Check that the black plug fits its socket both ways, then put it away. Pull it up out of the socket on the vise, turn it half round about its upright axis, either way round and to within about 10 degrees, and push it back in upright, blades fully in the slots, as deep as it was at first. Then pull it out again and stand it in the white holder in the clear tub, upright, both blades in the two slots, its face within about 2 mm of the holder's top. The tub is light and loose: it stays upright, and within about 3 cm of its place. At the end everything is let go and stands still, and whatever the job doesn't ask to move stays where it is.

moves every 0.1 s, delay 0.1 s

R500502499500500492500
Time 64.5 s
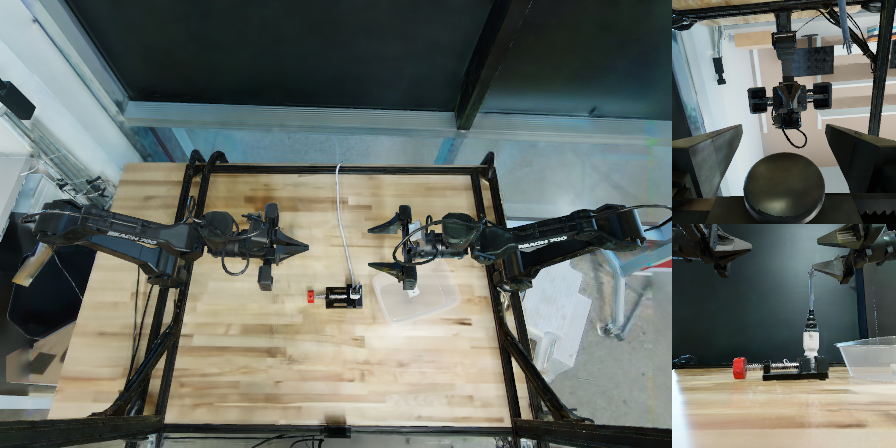C565 R518697327401512501498494400080

R499503498501500484500
R498504495501500480493
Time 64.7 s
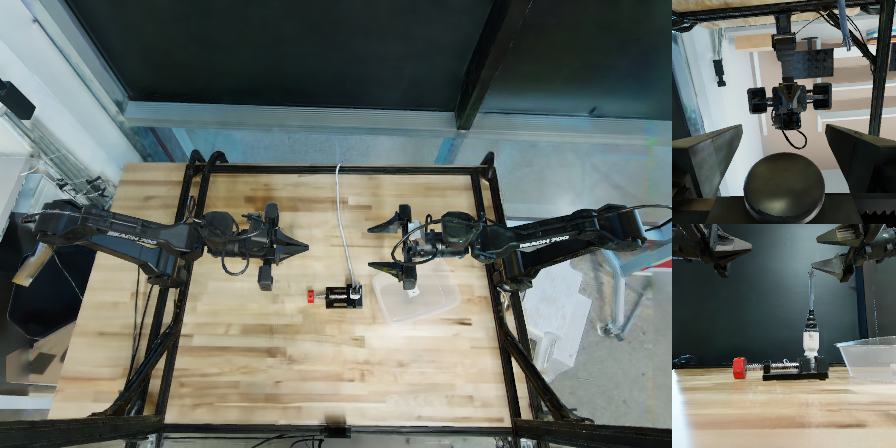C565 R518697327402519501498494400080

R498506494501500480493
R497506491501500480491
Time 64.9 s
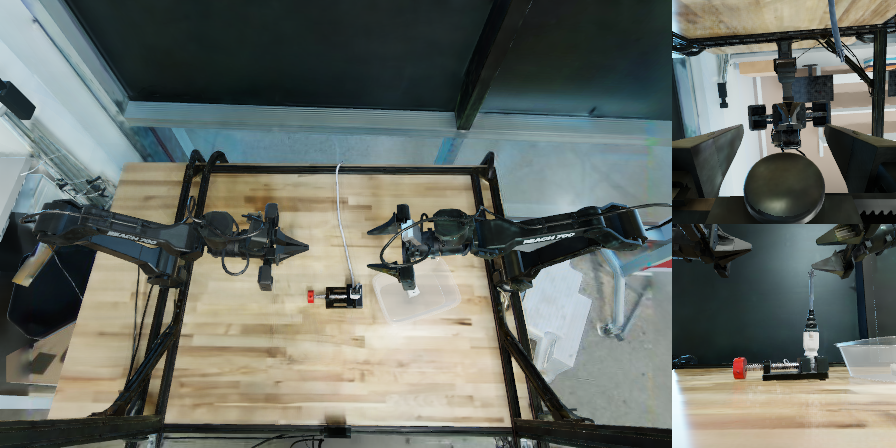C565 R517698326405532501497495400076

R496507490501500479495
R495507489500499479494
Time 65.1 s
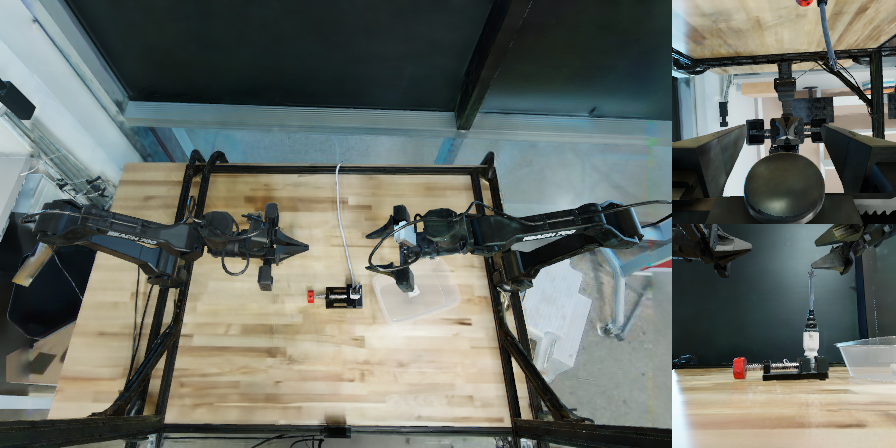C565 R517700324411545501497496400071

R495508489500499479500
R495509488500500480493
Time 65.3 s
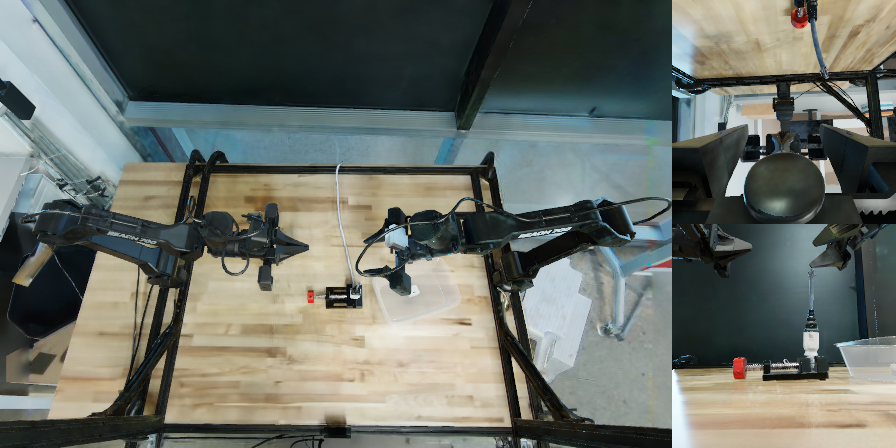C565 R516701322418558501497497400068

R495508487501500480495
R495509489501500480493
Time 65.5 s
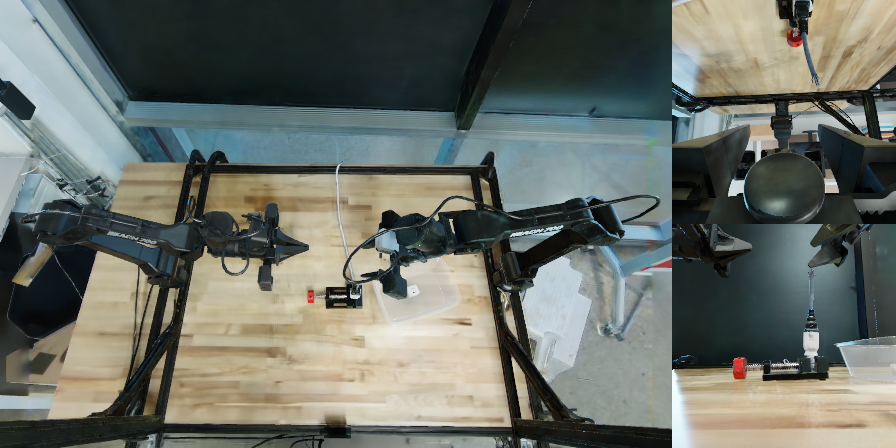C565 R514703320427569501497497400064

R496509489500499480500
R497510490500499479494
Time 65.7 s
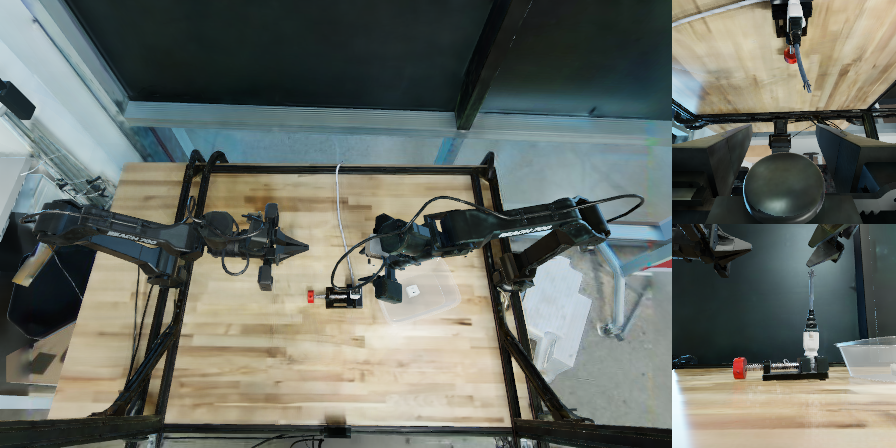C565 R513704318438578501497499400060

R497509491501500479500
R498517492500500480494
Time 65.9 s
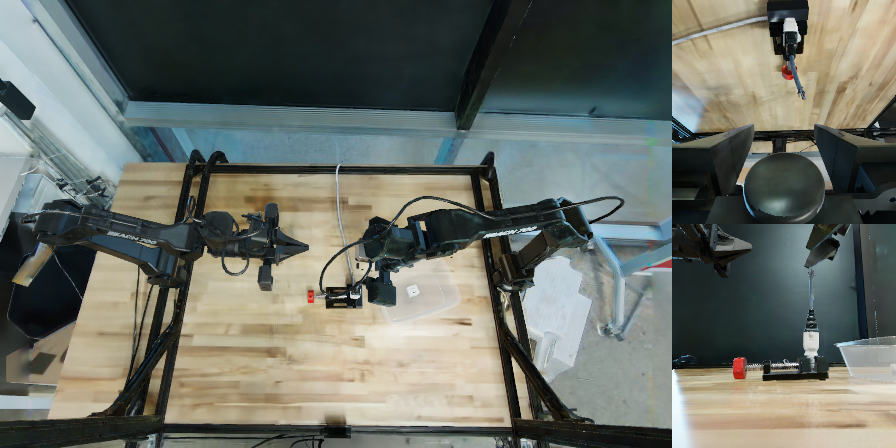C565 R513706316449586501497499400057

R499526493500499480495
R501533497500499481493
